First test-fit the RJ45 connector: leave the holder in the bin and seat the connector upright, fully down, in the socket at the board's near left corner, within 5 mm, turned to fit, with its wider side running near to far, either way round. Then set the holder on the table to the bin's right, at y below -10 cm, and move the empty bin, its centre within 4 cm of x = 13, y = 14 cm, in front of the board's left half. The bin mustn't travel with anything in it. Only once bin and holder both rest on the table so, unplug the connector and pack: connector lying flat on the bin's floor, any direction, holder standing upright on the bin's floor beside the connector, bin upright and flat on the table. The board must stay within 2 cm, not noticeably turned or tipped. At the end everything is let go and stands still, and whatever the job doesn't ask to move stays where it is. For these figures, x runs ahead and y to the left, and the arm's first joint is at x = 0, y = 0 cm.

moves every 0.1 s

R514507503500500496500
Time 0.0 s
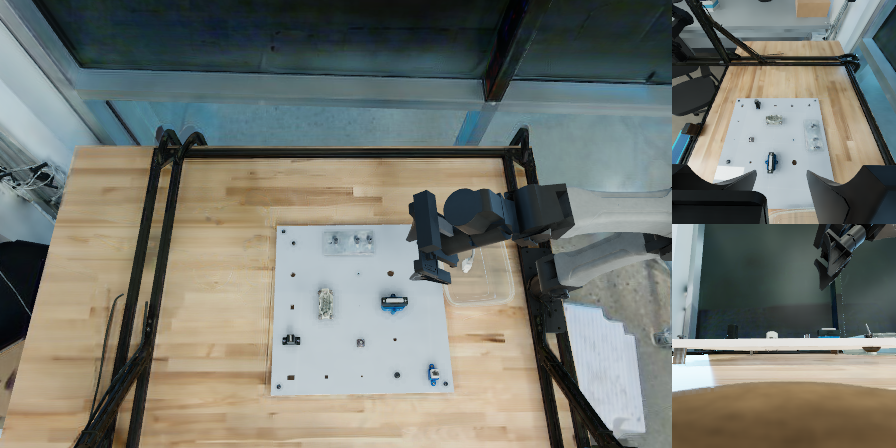C566 R533702319426567497501505600074

R527513506500500492500
R528514505500500491500
R539524507500500486500
R546534509500500482500
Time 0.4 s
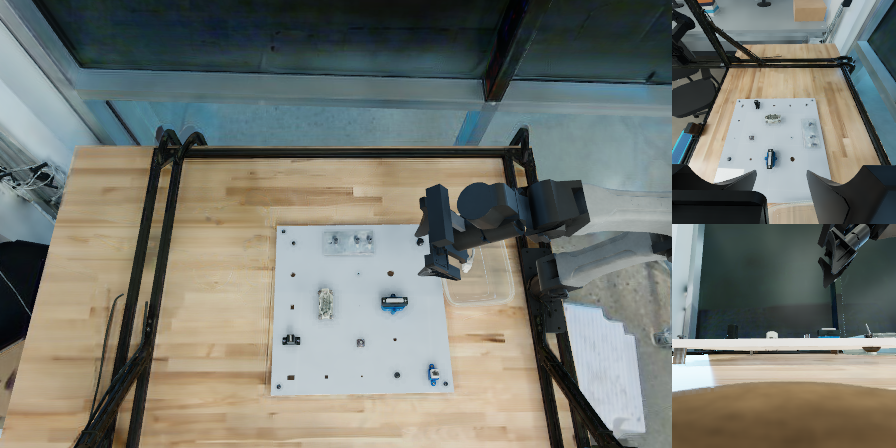C566 R538700321425567498502505600074

R552540510500500480500
R556539511500500479500
R557537510500499480500
R554535510500499481500
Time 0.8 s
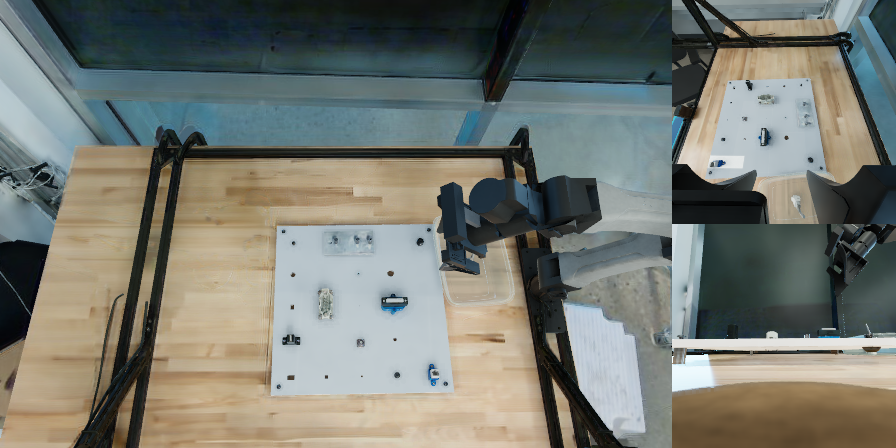C566 R550706325433574501505504600074

R555536509499499480500
R555536509499499479500
R546532506498499482500
R545531504498498485500
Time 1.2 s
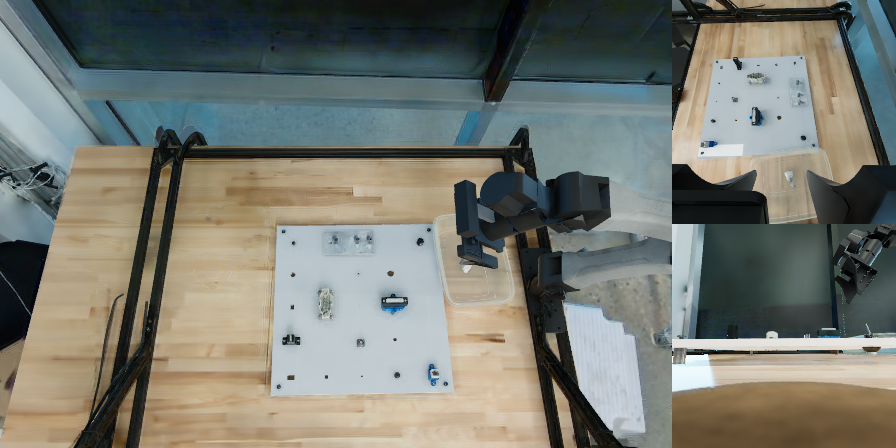C566 R561711330441581503508502600074

R544530503498497488500
R536526501498497489500
R535526499497497489500
R531526498497497489500
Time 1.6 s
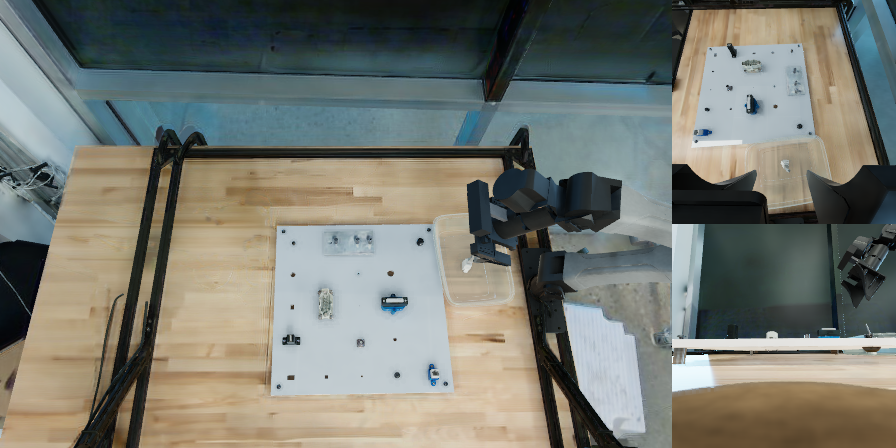C566 R569715332443582504509502600074

R533528499496498489500
R530525497496498489500
R526522497496498490500
R524521496496499491500
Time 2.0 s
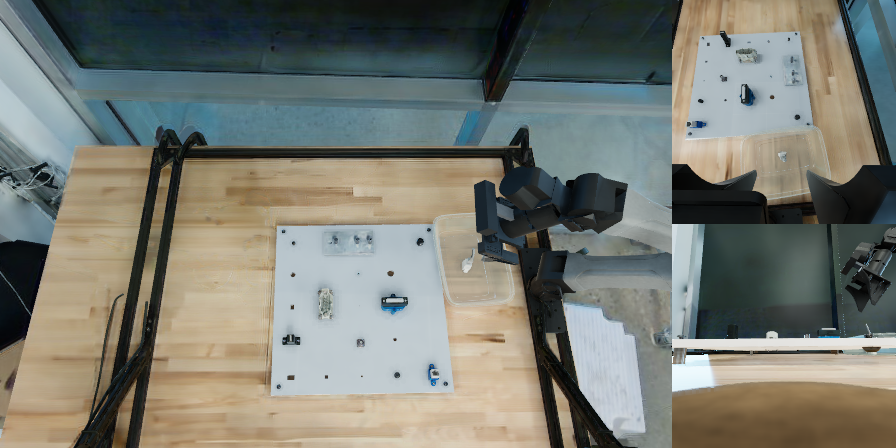C566 R574718334445584504510501599074

R523521496496500491500
R522520495496500491500
R521520495496500491500
R521520496496500491500
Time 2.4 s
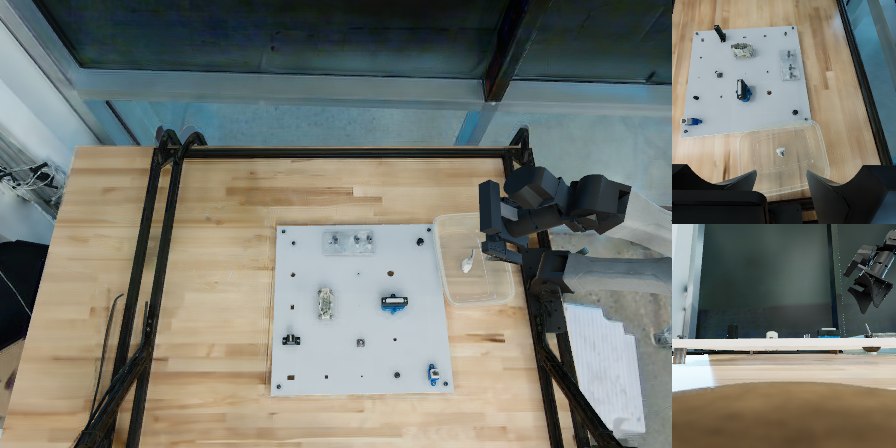C566 R577720335446584506512501599074

R520519496496500492500
R518517494496499492500
R515516493495498492500
R513516492495498492500
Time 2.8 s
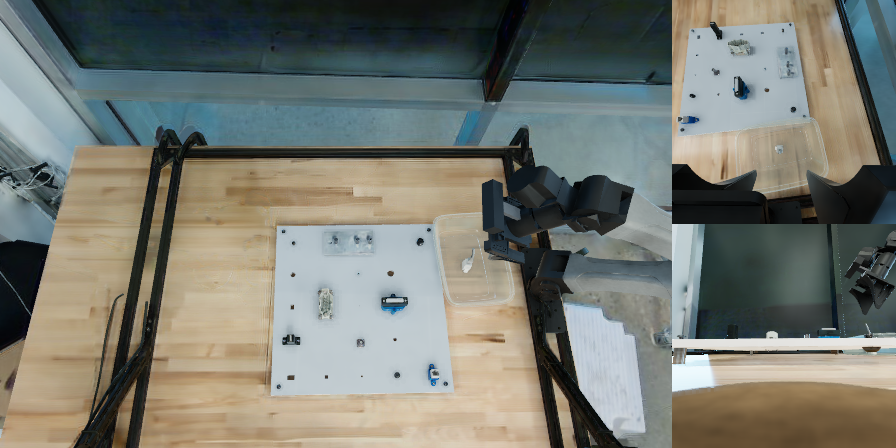C566 R578721336447584507513501599074

R513515493495499492500
R513516492495499492500
R513515492495499492500
R511513493496499493500
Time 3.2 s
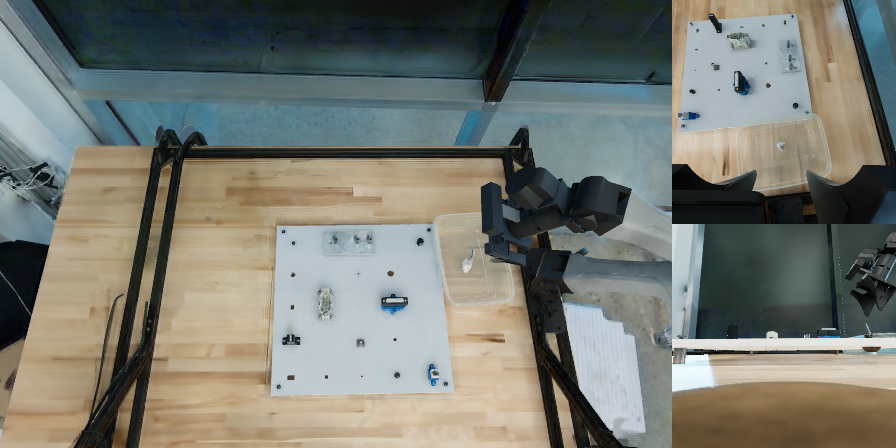C566 R580723334450586504513502599074

R507508496497499495500
R503504498
hold
hold
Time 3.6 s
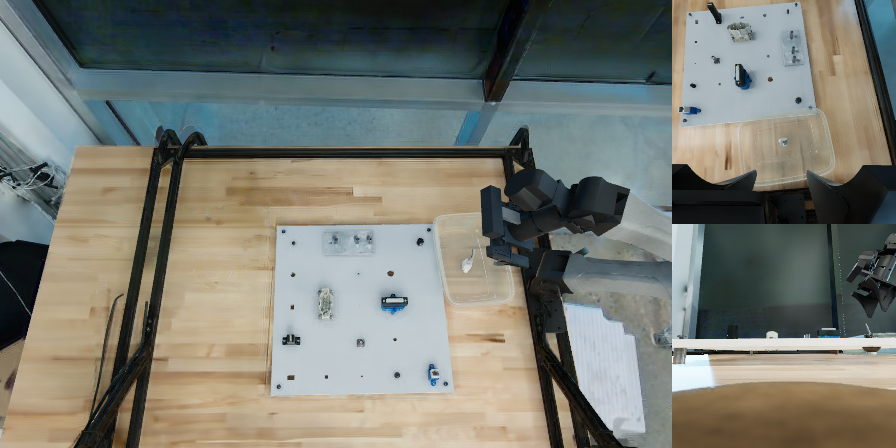C566 R582724334452588503512504599074

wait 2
R492507503502494506500
R484515505503487511500
R482523507503485513500
R479519508504485514500
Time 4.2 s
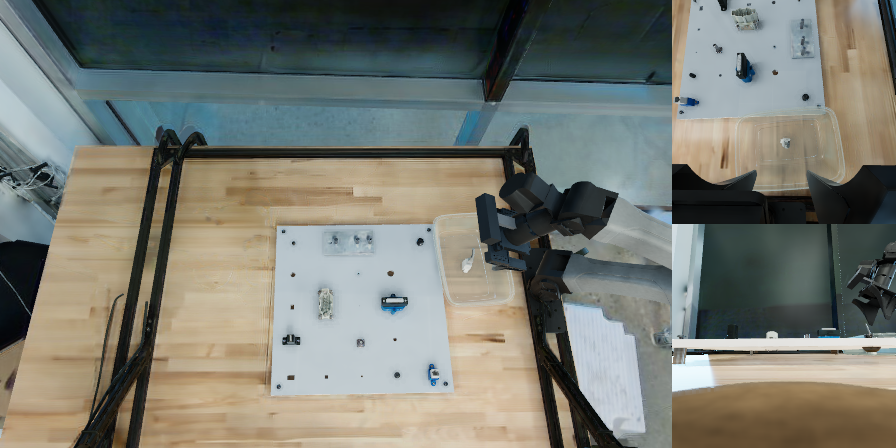C566 R582732333451587496504507600074

R478512509505487515500
R481507508505490513500
R485504508505494510500
R489502507504496508500
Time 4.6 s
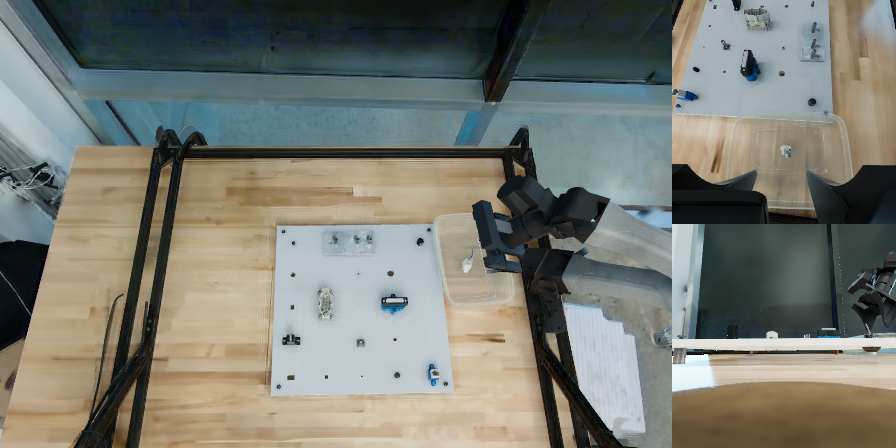C566 R581737333447584491495507600074

R491502507503498506500
R492502507503499506500
R493503507503499505500
R493503507503499505500
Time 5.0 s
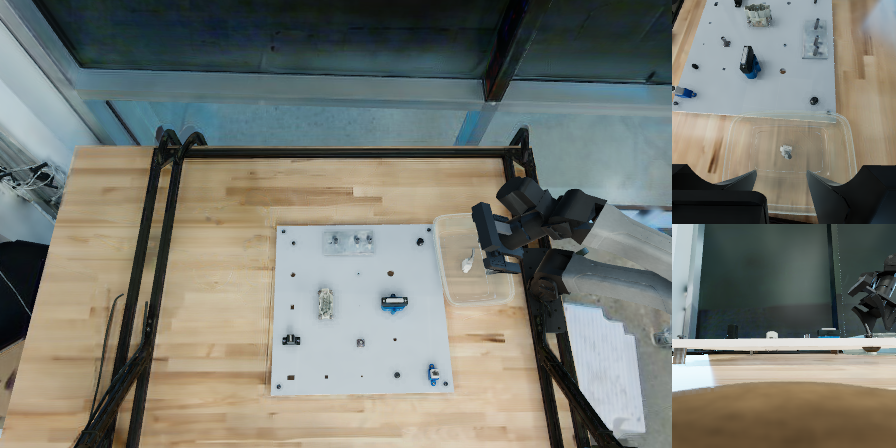C566 R581740333446584490494508600074

R493502507503499505500
R492499507503499505500
R492496507504500505500
R491495507504500505500
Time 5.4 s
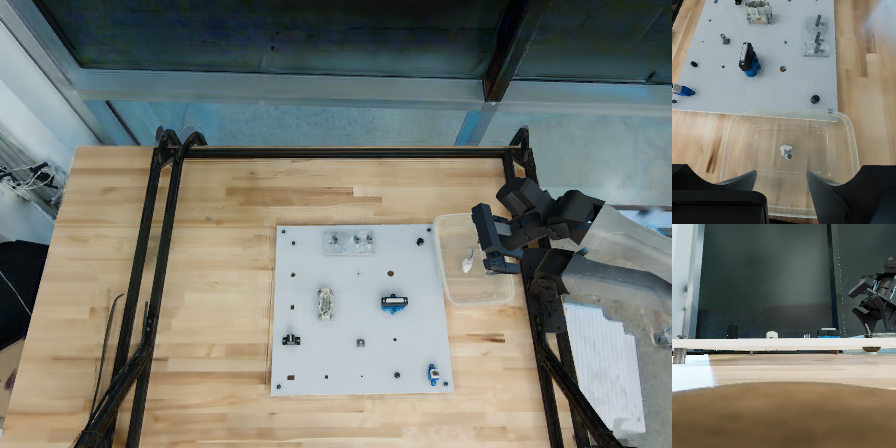C566 R582741333446584489494509599074

R491495506504500505500
R492495506504500504500
R492496506503500504500
R493496506503500503500
R495497504502500502500
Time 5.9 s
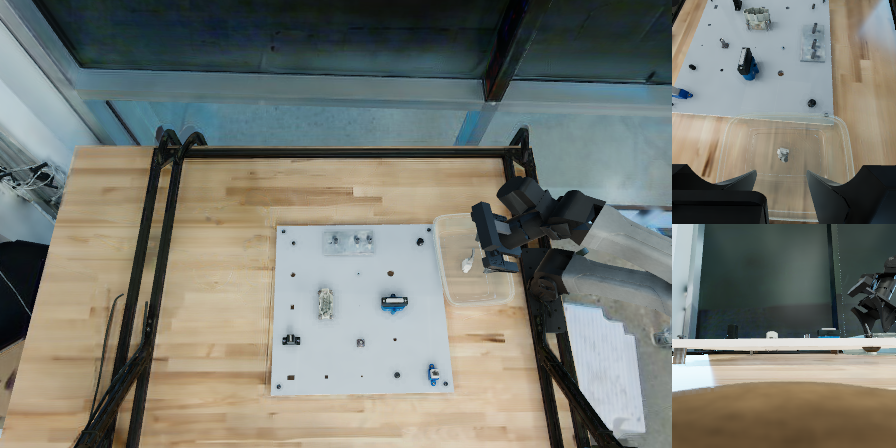C566 R580741334444582491494506600074

R497498502
R499499501
hold
hold
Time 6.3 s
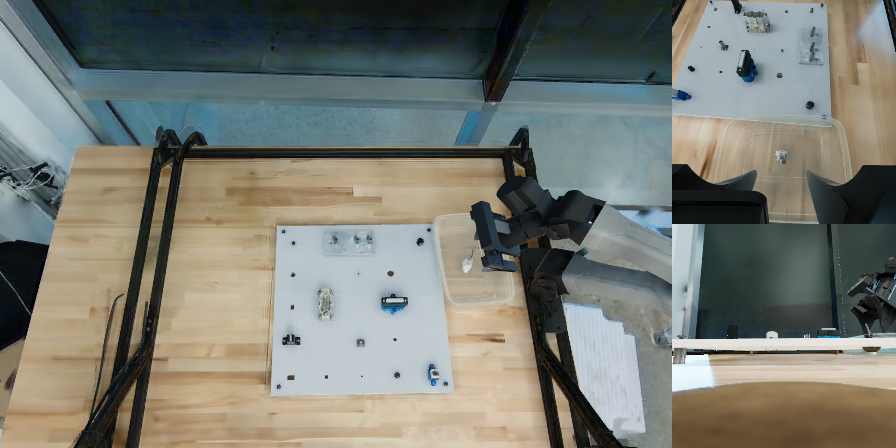C566 R580740335443582492494505600074

hold
R498501503501505501460
R496503505502509501460
R494504507503513502473
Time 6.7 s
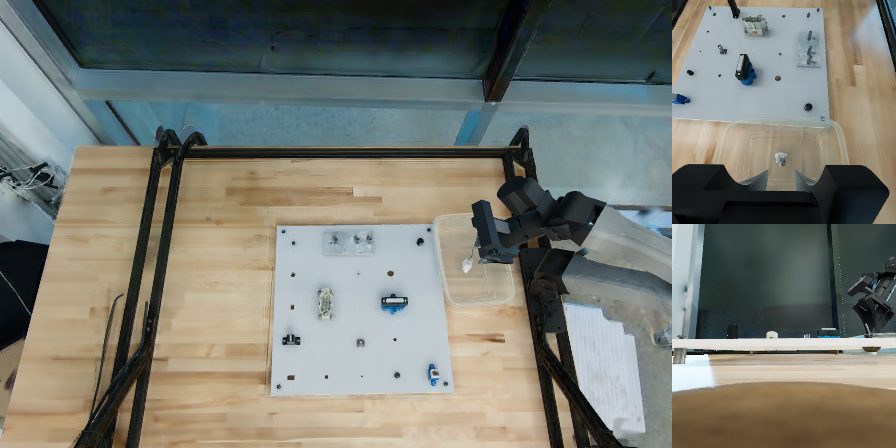C566 R578740335441581494496505600030

R494507508503515501495
R495511506501518500511
R495513503500519500500
R497512502499517500500
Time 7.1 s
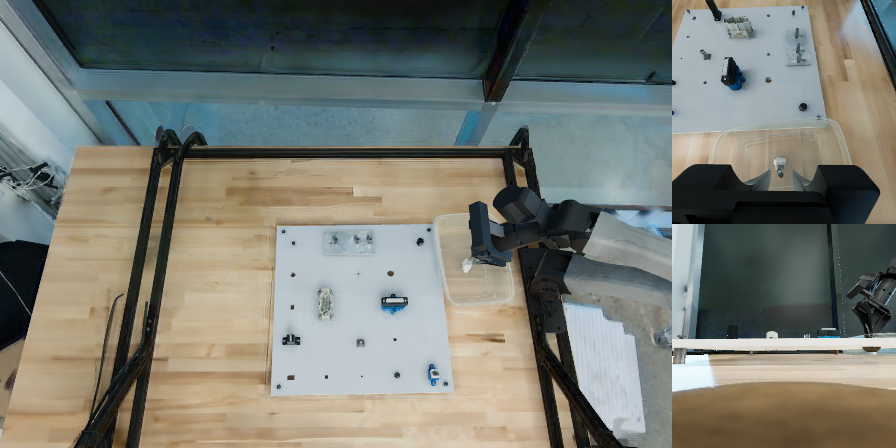C566 R576743335441580501508504600032

R498510502500513500500
R499508502500510500500
R499508501500506500500
R501509500500504499500
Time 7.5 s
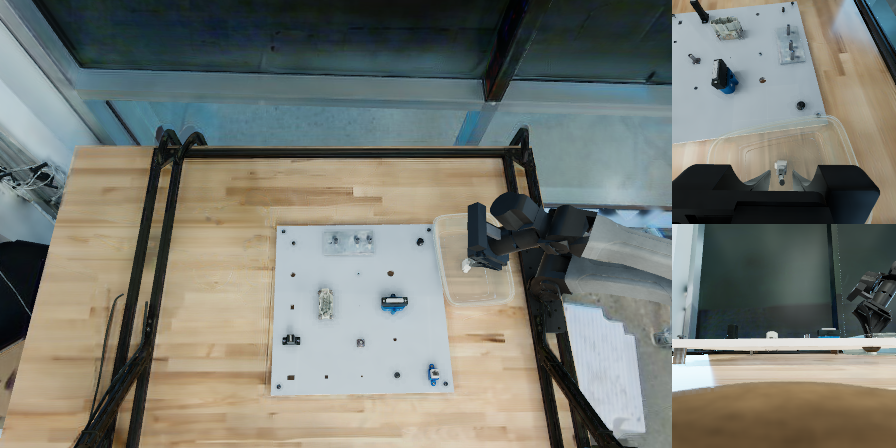C566 R575745335440580505515505599032

R503510500500503498500
R504510499
R504508500
R503506501
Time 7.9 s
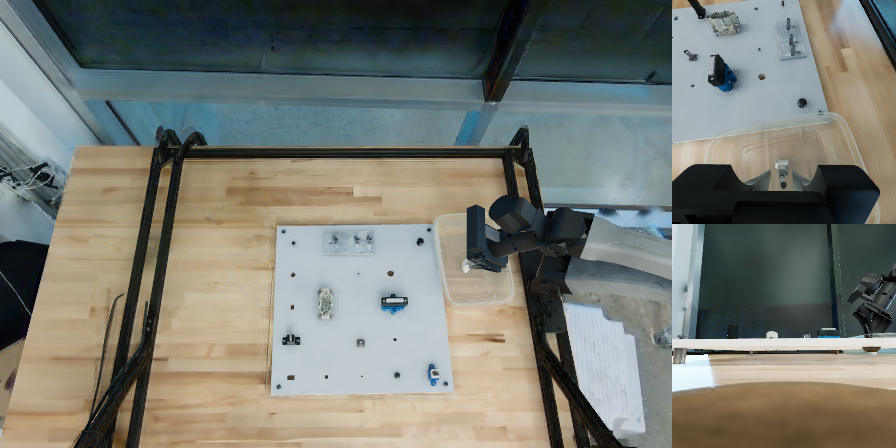C566 R576747334441581505515505599032

R502503501
R502503501
R502503501501501498468
R502503501501501498468
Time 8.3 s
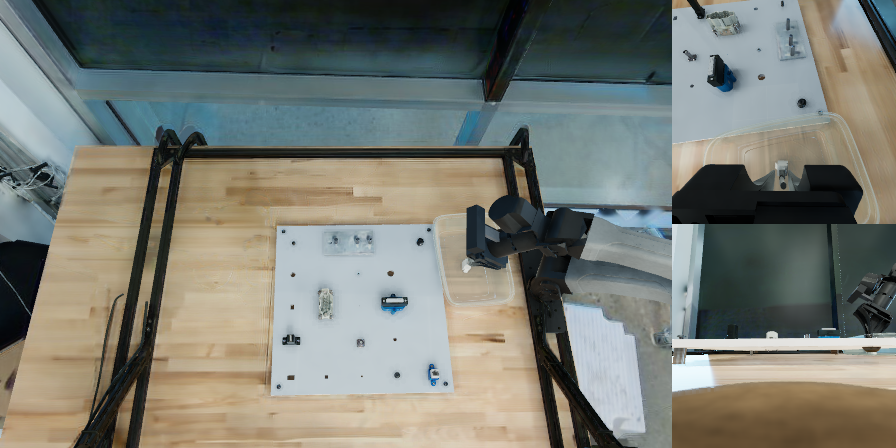C566 R576747334441581505515505599013

R502503501500501499481
R502503501500501499494
R503503501500501499494
R503503500500501499494
R503503500
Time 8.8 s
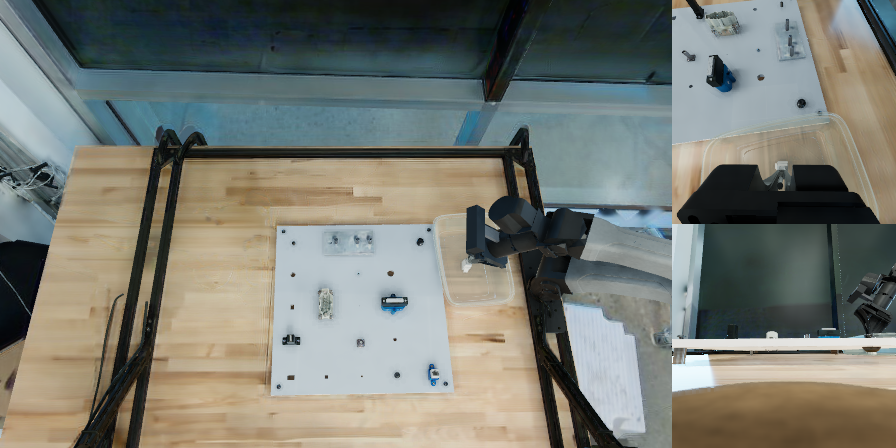C566 R575747335441580506516505599007

R503503500
R503503500
R503503500
R503503500
R503503500
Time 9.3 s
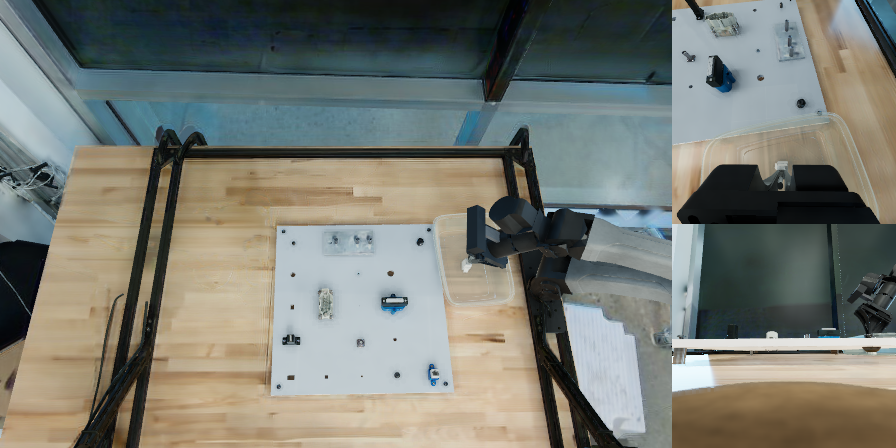C566 R576747335440580506516504599007

R502502500
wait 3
R502499500
R502498499500500498494
R502496499
R502494500
R501492500
R500490501
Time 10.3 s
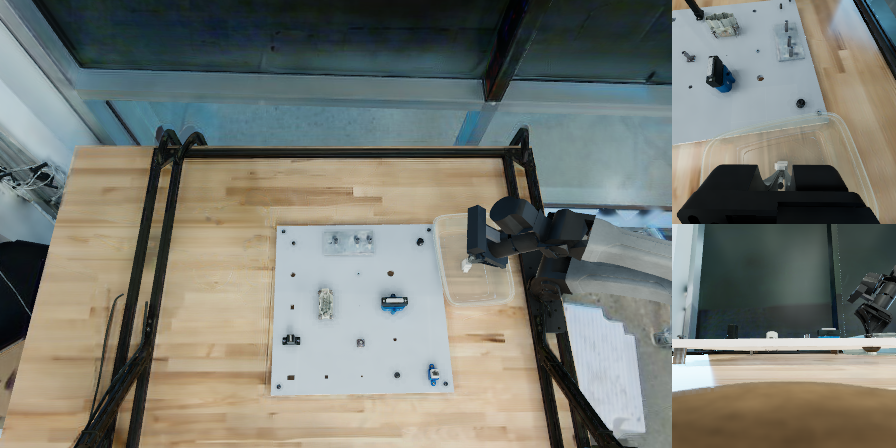C566 R576747335440580507516504599007

R505480498499501496494
R509470494497502495494
R505455492498504497494
R498445491500505500494
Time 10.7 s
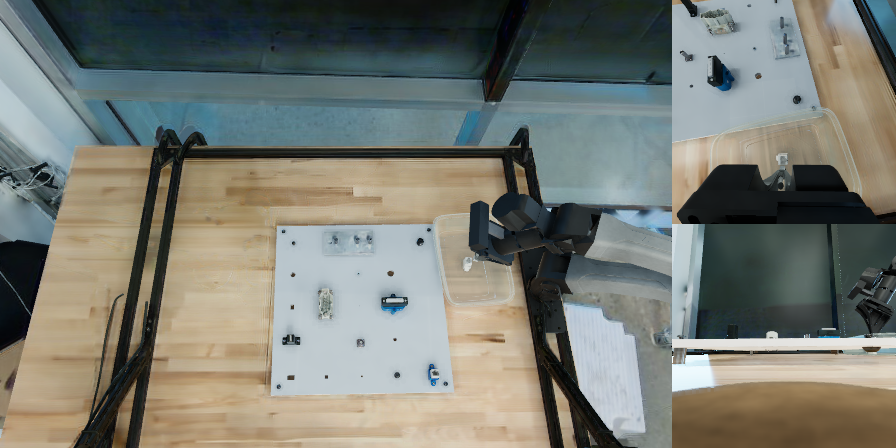C566 R578741334445583508519503598007

R489451480503502501494
R484462471505501500494
R485474469505501499494
R485480470505504499494
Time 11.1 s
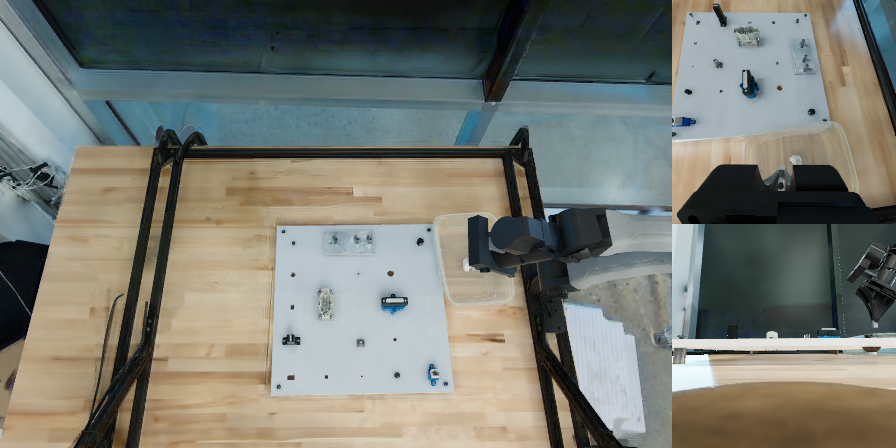C566 R574732325447584510512496599007

R483481471506505501494
R481482468506504502494
R479482465506504503494
R478483464505504502494
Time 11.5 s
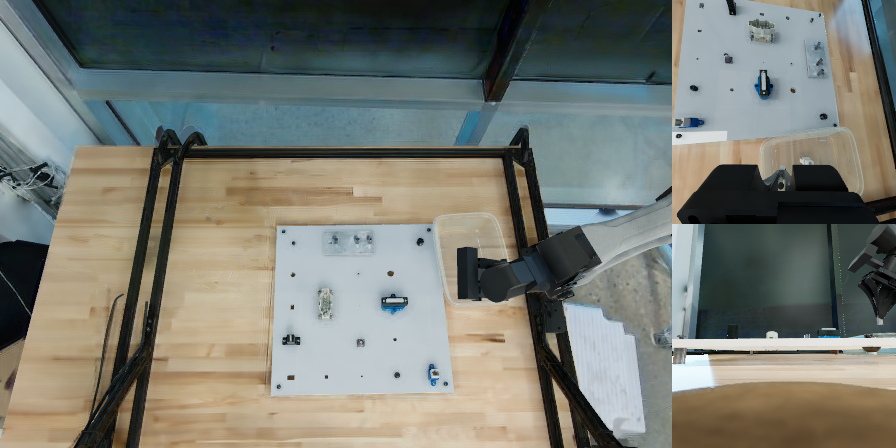C566 R570732314452586518508484598007

R479482463504503503494
R478483461503502502494
R479485459502500501494
R479486458502499500494
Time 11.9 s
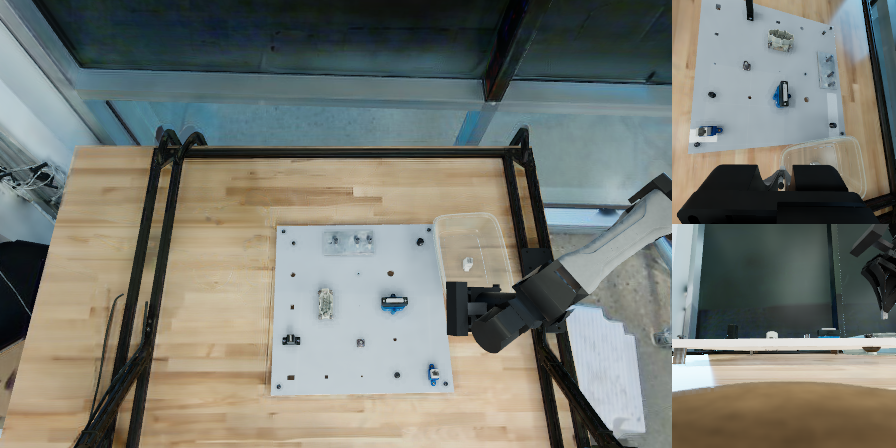C566 R564731303453585524505476597007

R479488457501498500494
R478488455501498500494
R480489458500498499494
R478490457500498499494
